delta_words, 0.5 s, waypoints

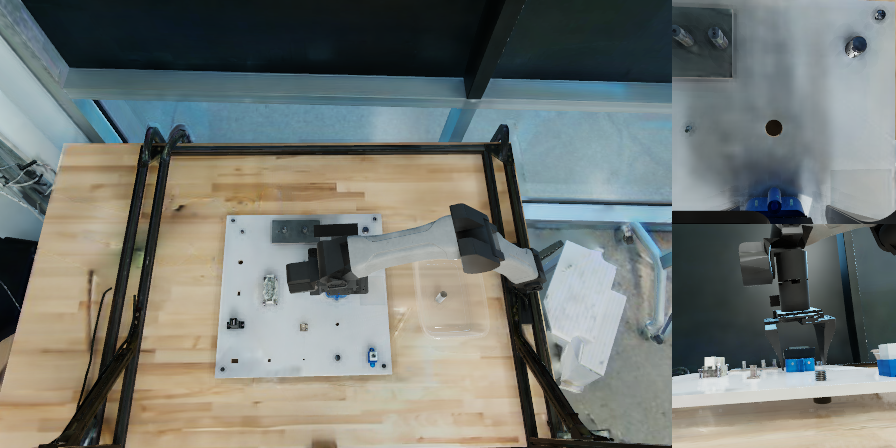R 25 1023 283, 5 94 35, 100 -6 3, 74. Camera 1070, 1 92 40, 100 -2 0

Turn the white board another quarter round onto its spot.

R left 4 up 2 near 1 ccw 1 tipleft 2
